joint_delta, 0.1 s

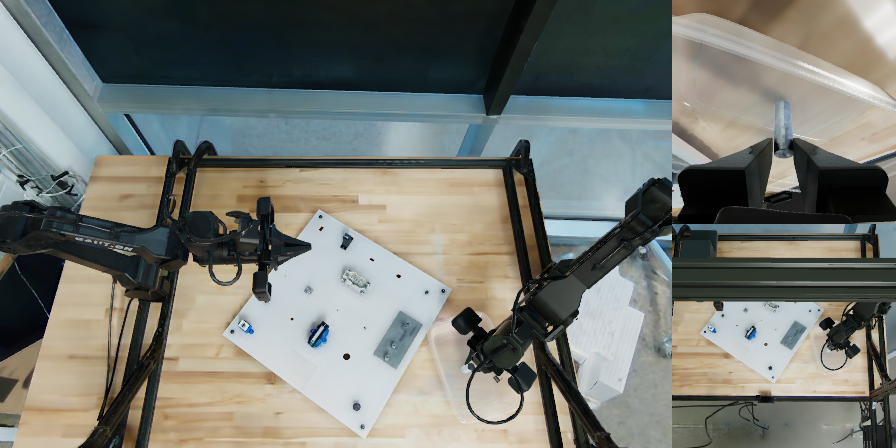R joints 40 66 25 -20 0 0, 195 164 55, 38 32 -87, -64 77 0, 16. Camera 483 296 1033, 0 -43 -90, -100 0 0

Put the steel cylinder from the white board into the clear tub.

R496508500502497498484
